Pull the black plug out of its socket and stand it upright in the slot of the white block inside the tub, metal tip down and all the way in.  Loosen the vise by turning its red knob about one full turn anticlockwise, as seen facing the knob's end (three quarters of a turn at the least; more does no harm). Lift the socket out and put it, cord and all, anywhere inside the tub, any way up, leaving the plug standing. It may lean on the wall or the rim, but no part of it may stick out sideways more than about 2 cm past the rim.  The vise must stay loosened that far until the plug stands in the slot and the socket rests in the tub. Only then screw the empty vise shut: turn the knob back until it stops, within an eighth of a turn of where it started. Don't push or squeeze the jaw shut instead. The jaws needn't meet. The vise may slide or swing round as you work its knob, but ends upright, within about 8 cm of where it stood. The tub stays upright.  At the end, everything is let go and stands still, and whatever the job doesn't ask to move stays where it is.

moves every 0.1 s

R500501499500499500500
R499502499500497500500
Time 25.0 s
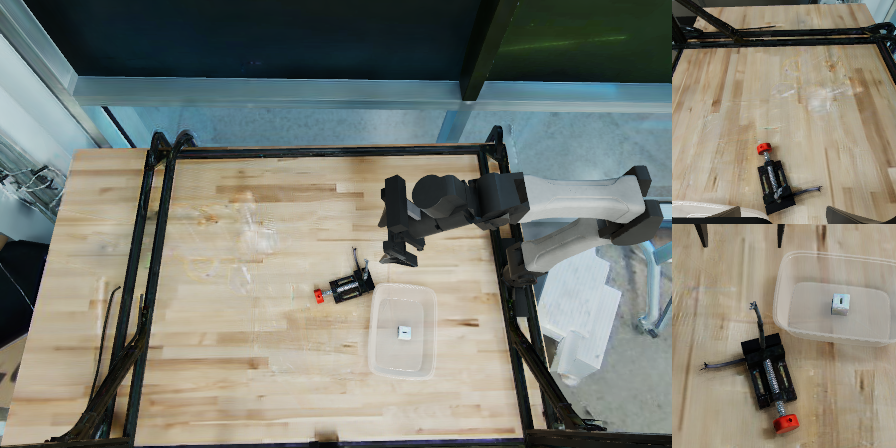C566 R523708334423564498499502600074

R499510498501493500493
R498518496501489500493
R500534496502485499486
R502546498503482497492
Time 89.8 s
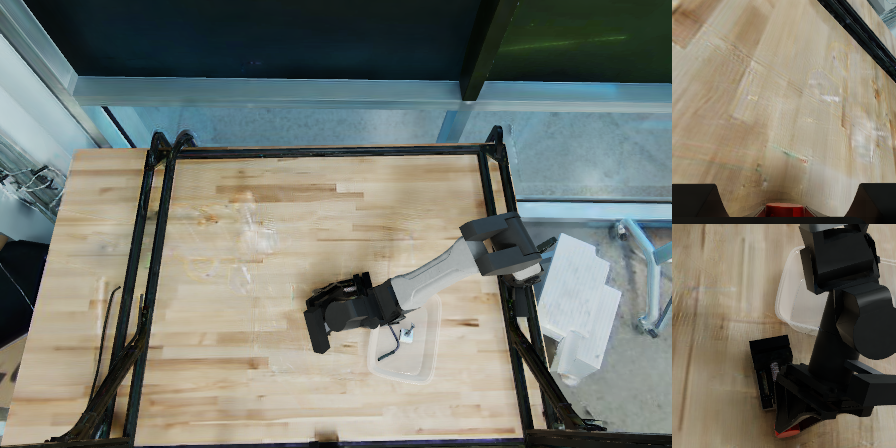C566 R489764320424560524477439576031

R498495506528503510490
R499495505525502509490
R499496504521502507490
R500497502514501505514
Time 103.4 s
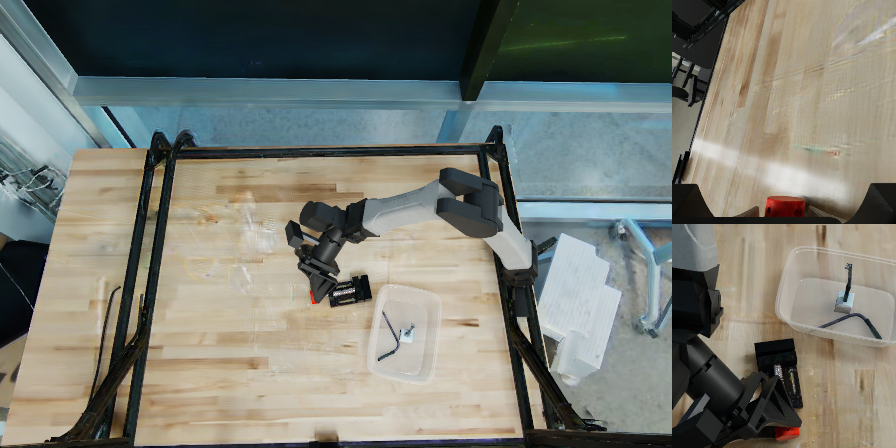C566 R489763320449555434481567572042

R495498500501503501500
R494498500501503501500
R494499500501503501500
R495500499
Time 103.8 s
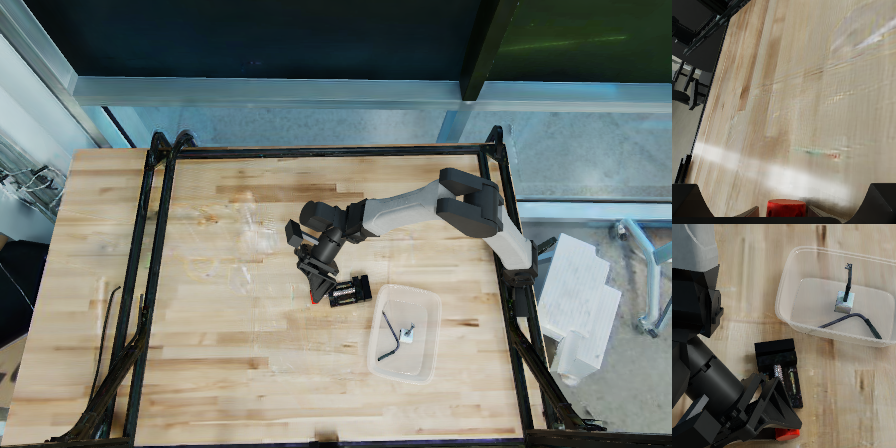C566 R488763320447554435482568571042

R496501499
R498501500
R498502500
R498502501
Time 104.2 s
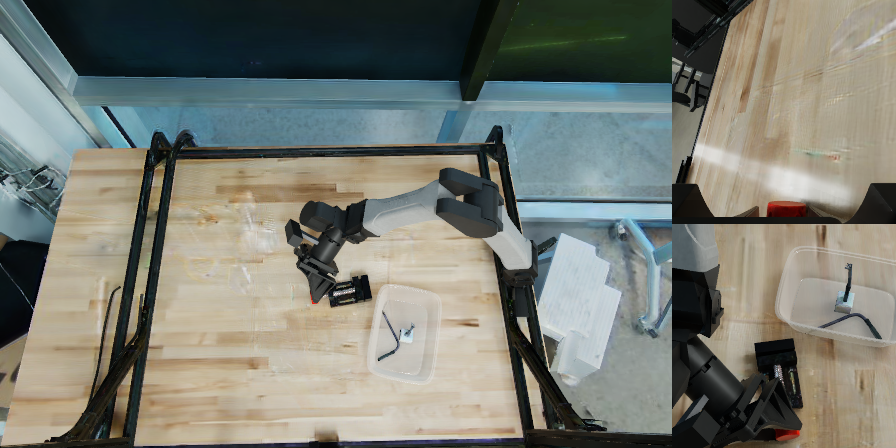C566 R488763320447554435482568571042

R498501500
R498501501
hold
hold
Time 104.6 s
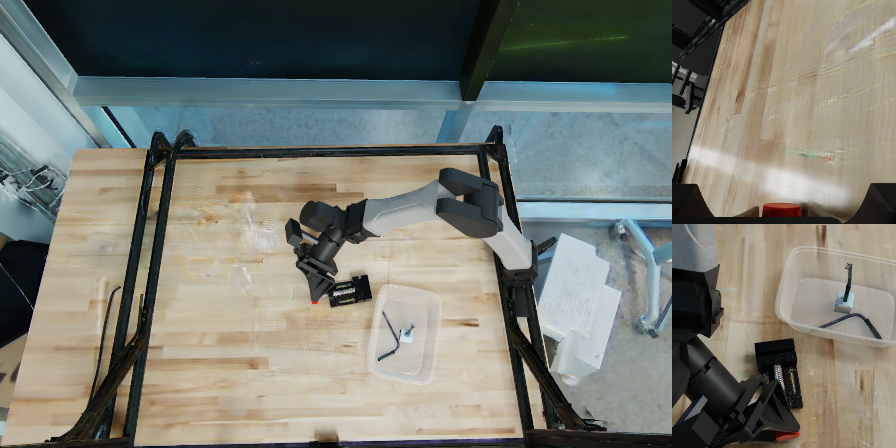C566 R487763321446555437483567572042

hold
R500499498
R500499498
R500499498
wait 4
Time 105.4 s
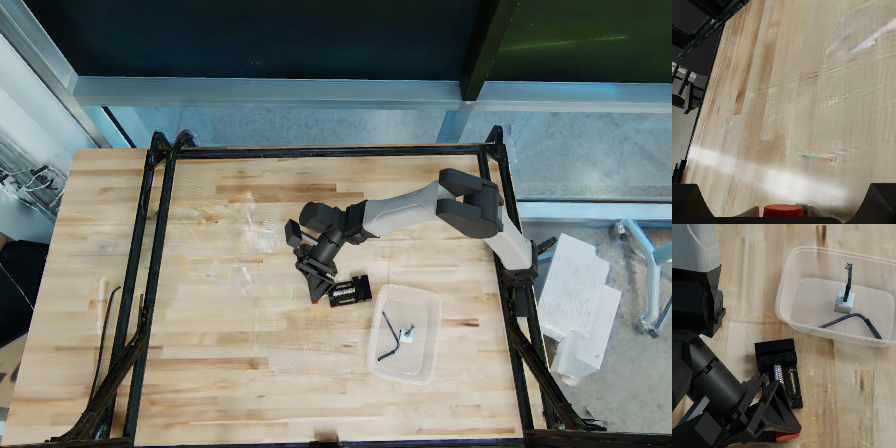C566 R487763320446555437483567573042

hold
hold
R501499502
R501499502500500500475
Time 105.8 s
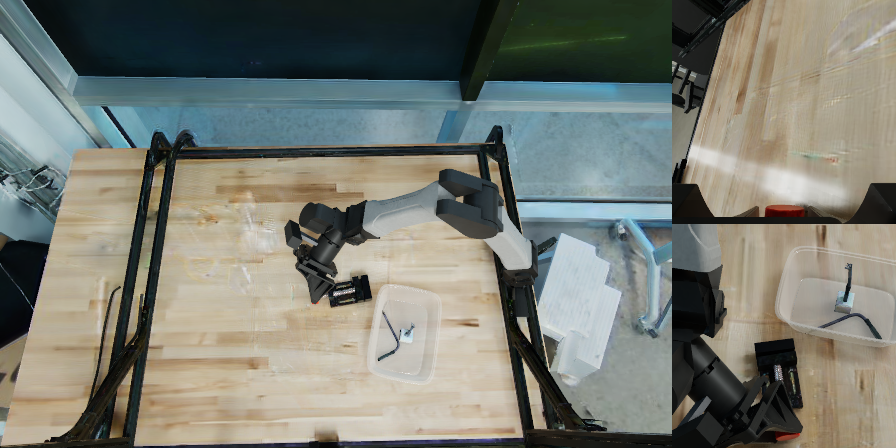C566 R487763320446555437483567573037

R501499502500500500475
R501499502500500500486
R500499501500499500487
R501499501500499500487
R501499500500499500487
R500499500501499500490
R500499501503499501490
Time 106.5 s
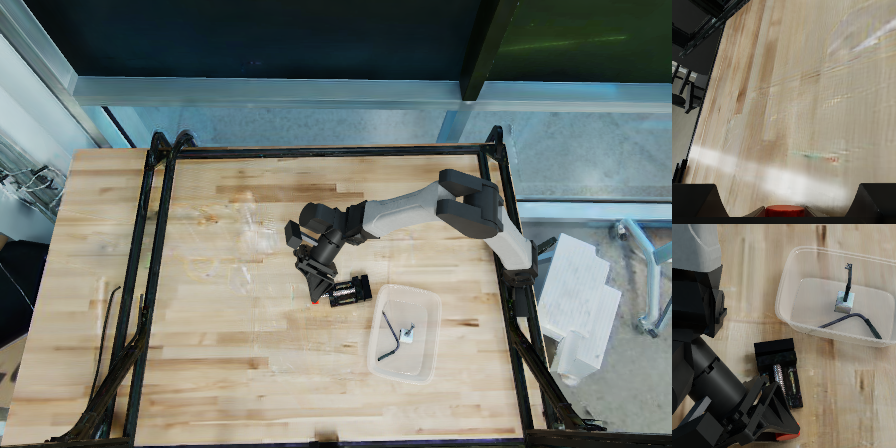C566 R487763320446555436483567572031

R500499501507500501490
R500500503511500502490
R499500505518501503490
R499499506523501505490
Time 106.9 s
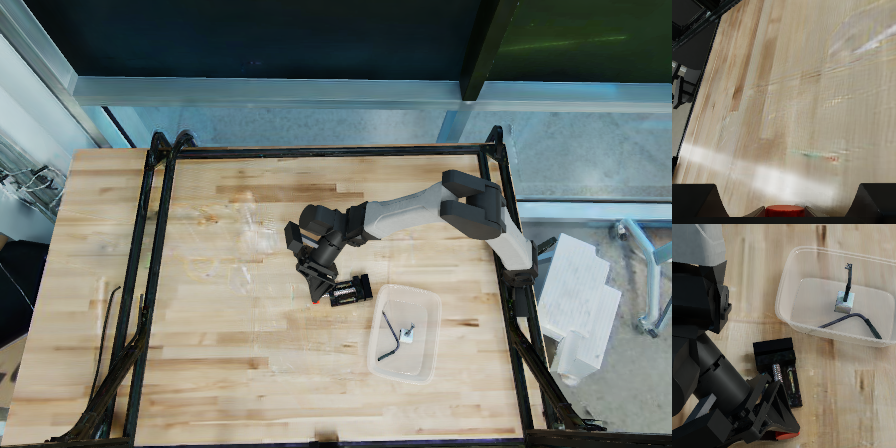C566 R488763320446560441481560578031

R498499506527502506490
R498498507529502507490
R497497507530502508490
R497497507530502508490
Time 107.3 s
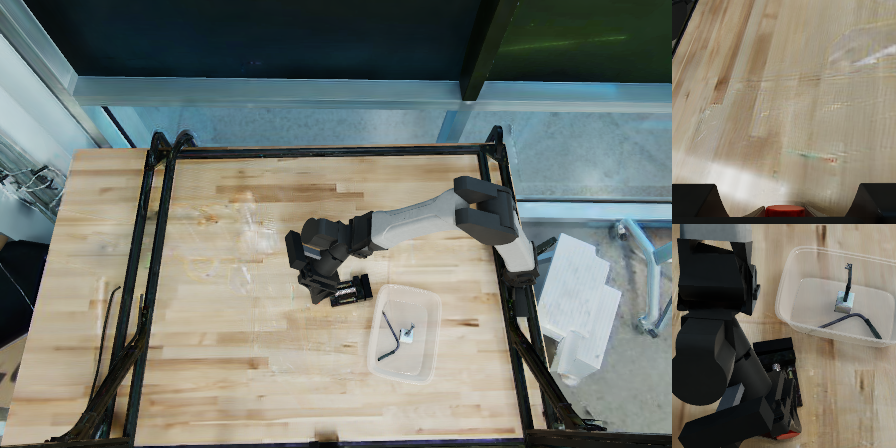C566 R488764320442570458477536591031

R497496508530503508490
R497496508530503508490
R497496508530503509490
R496495508529503509490
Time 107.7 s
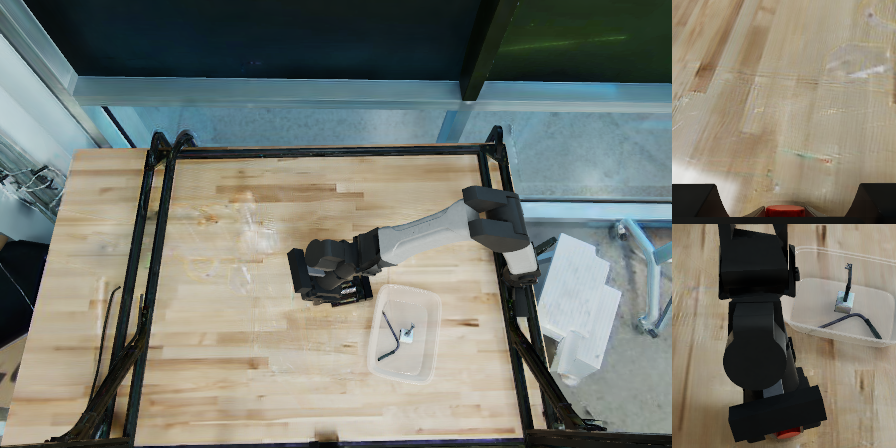C566 R488764320438575478475507597031

R496495508529503509490
R496496508529503509490
R496496507529503509490
R496495507529503510490
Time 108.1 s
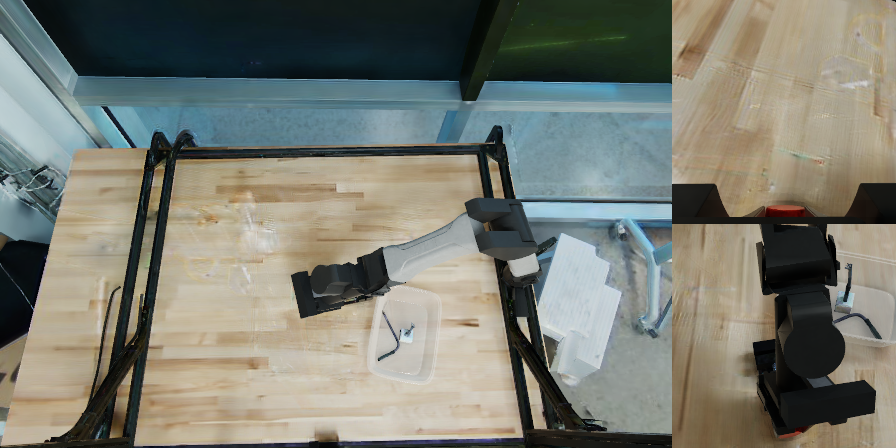C566 R488764319433574499474479594031

R496495507529503510490
R496495507529504510490
R494494507529504511490
R492495507529504512490
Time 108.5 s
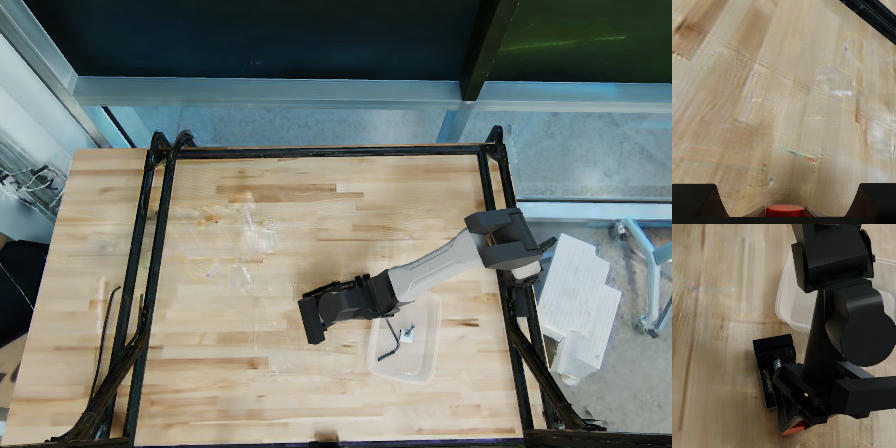C566 R489764319429568517474452584031

R492496508529504512490
R492495507529504513490
R493493506528504513490
R493493505527504513490
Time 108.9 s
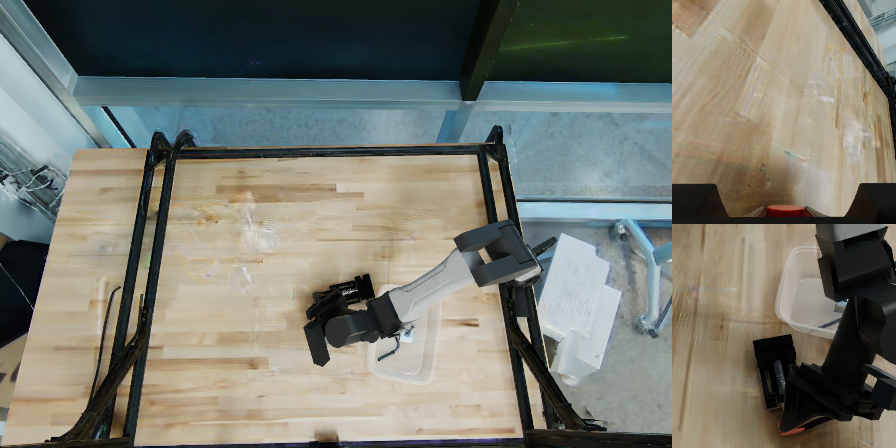C566 R489764319424556533477429567031

R494494504523504512490
R494495504519503511490
R495495503512503509490
R495496502507503507490
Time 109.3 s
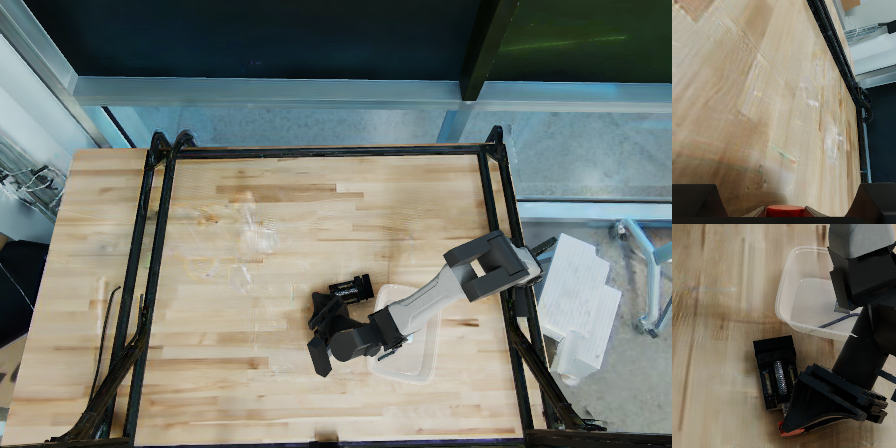C566 R489764319421545542481417553031

R496497502503503506490
R497497501502503506490
R497497501501502506490
R497497501501502505490
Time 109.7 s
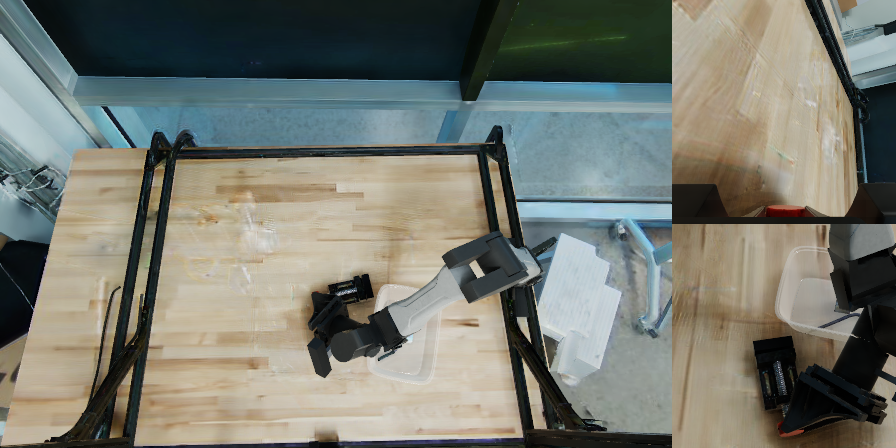C566 R489764319421544543481416552031

R497497501501503505490
R497497501501503505490
R497498501501502505490
R497498499500502504490
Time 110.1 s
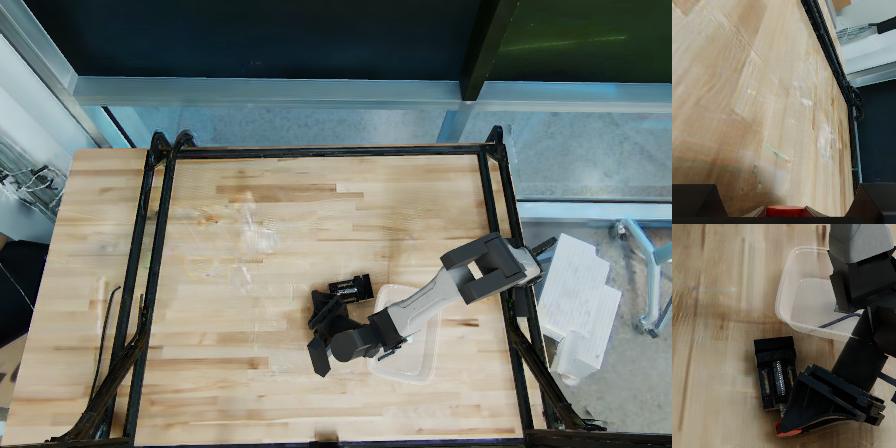C566 R488764320421541545484415550031

R497498498499501503490
R498499497498500502490
R498500496
R498500497
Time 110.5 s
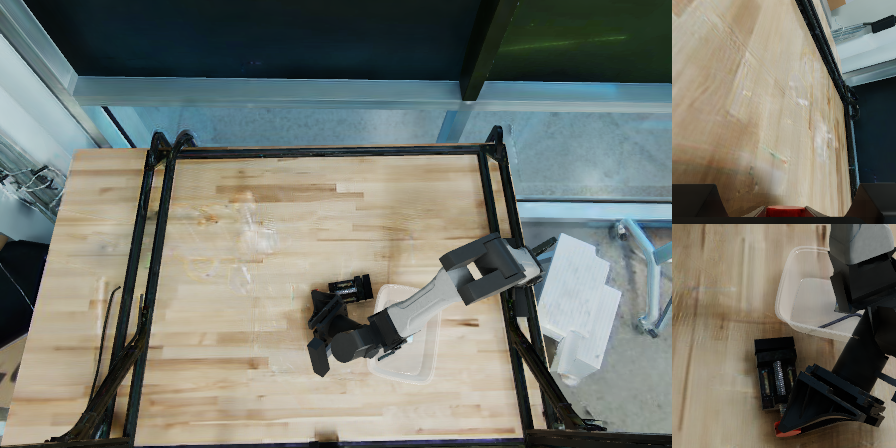C566 R488763320421540546486414550031

R498501497
R499501497
R499501498
R499501498
R499501498
R499501498
R499501498
R499501498
hold
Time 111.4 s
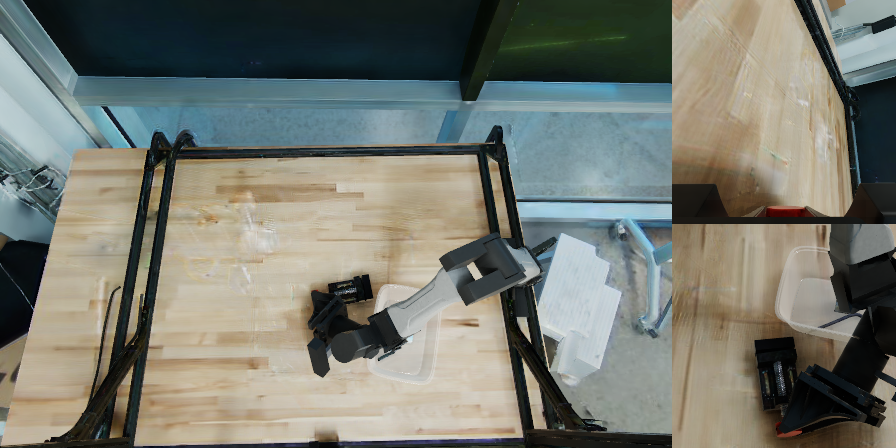C566 R488763320420540545486415550031

R499500499499500500514
R499500499499500500511
R500499499499500500509
R502502500
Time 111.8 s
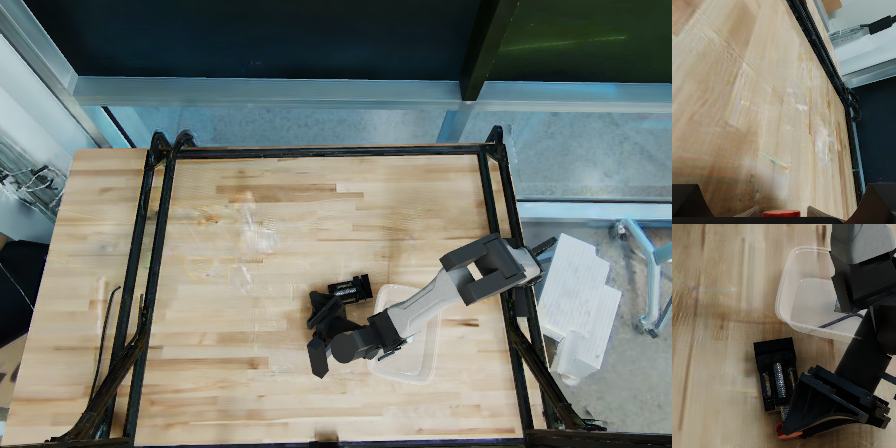C566 R487763319419539544489416553042

R504502503498501496500
R505502504495502494500
R507497504489503492506
R510493504484503491506
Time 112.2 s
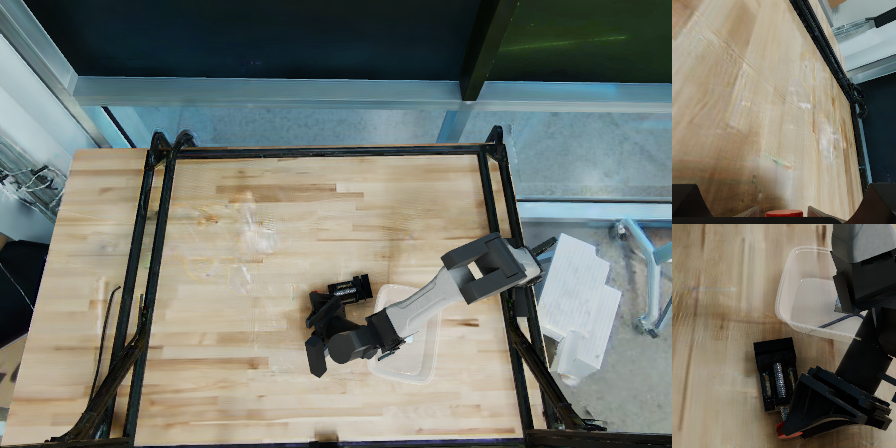C566 R487763318421543543488420559045

R514481504480502490507
R517473505478502490500
R517461508477502491505
R517453509477502492500
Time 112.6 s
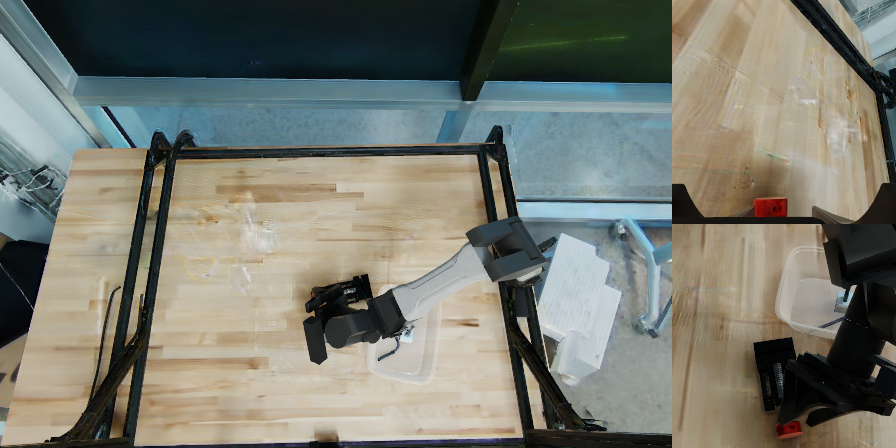C566 R489755319425557533484436575051

R515456509480501494500
R515463509483500494500
R514479508490500494500
R513490508495500494500
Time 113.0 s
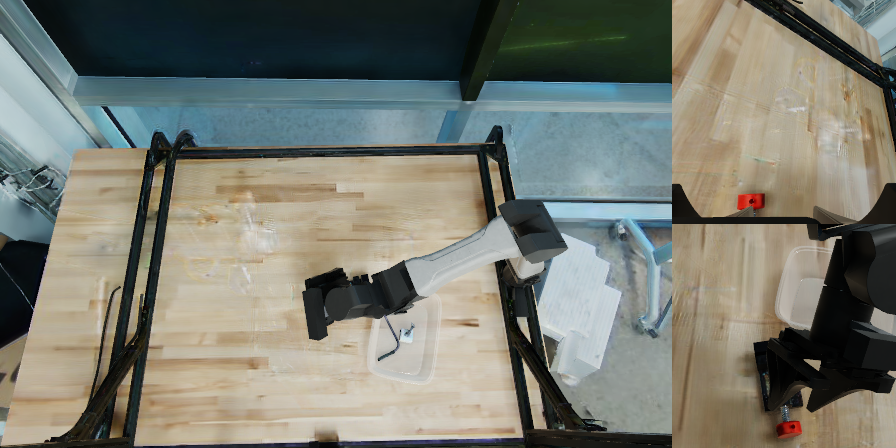C566 R490743320425562523484450585052

R511497507498500495500
R510496507500500496500
R507494508
R506492508
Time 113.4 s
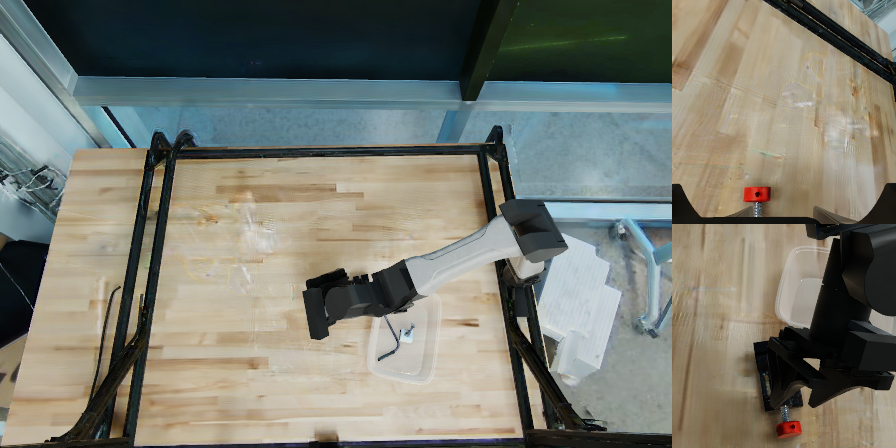C566 R491744319427565521482452586052

R506492509
R505491509
R504491508
R503492505
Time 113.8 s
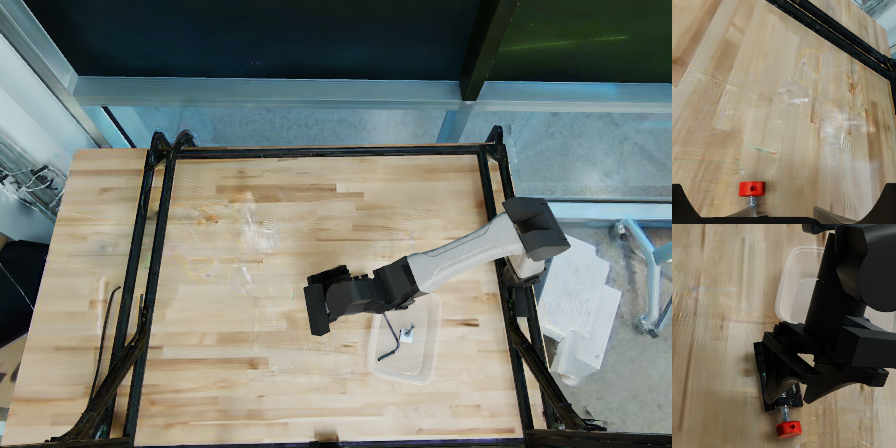C566 R493743321428566522482452586052

R501496502
hold
hold
hold
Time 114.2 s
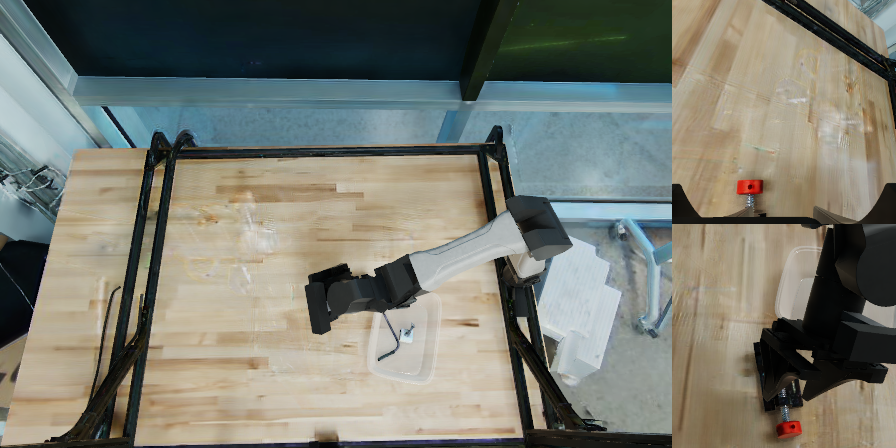C566 R493742321428566522482452586052

hold
hold
hold
hold
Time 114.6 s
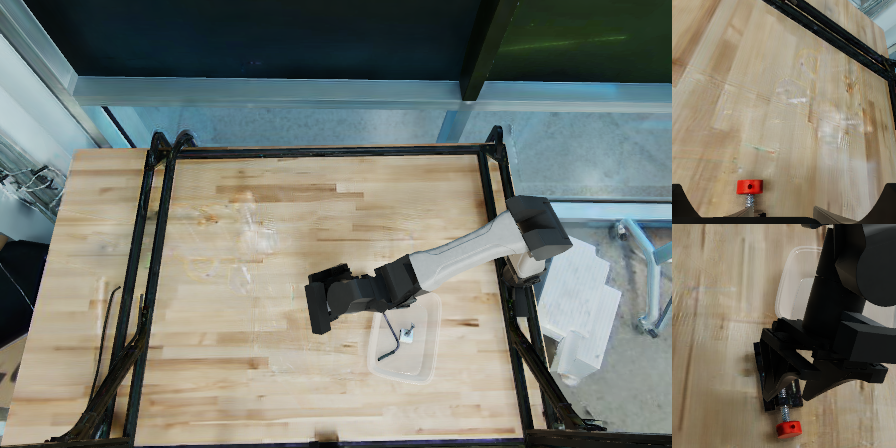C566 R493742321428566522482452586052

hold
hold
hold
hold
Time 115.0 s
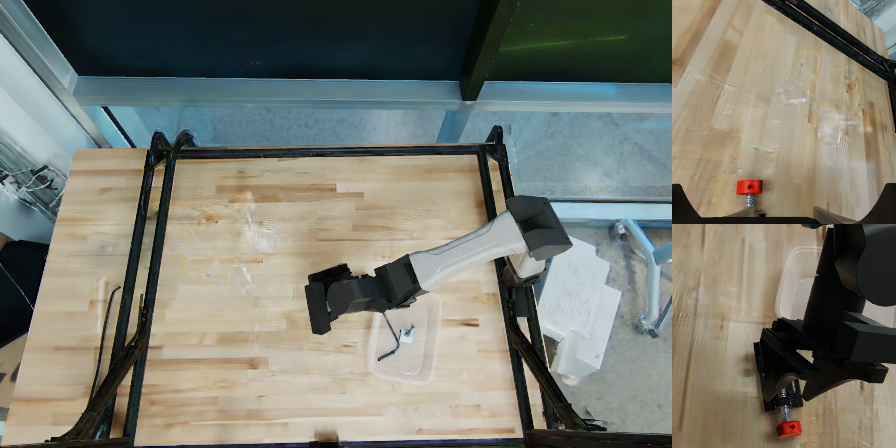C566 R493742321428566522482452586052

hold
hold
hold
hold
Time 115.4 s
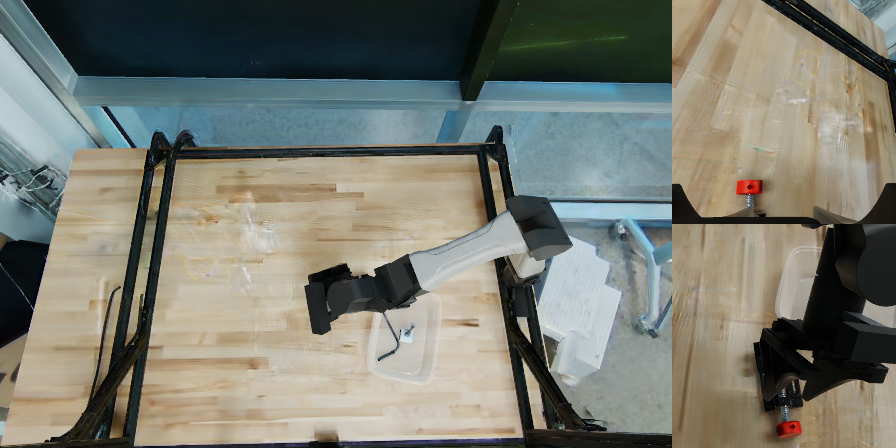C566 R493742321428566522482452586052

done
